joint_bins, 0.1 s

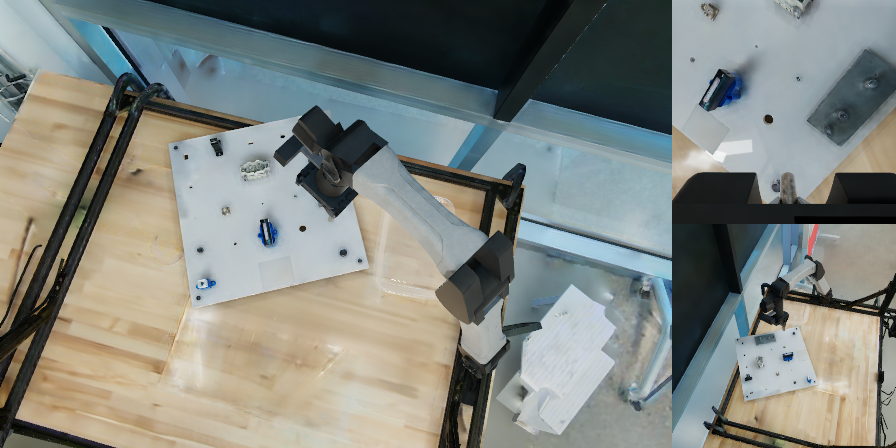R joints -32 118 114 -75 -12 -5, 350 -186 143, 26 8 -96, -42 -89 -18, 13. Camera 292 34 945, 6 -24 -97, -97 -26 0

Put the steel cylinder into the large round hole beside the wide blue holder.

130 137 137 128 126 128 0
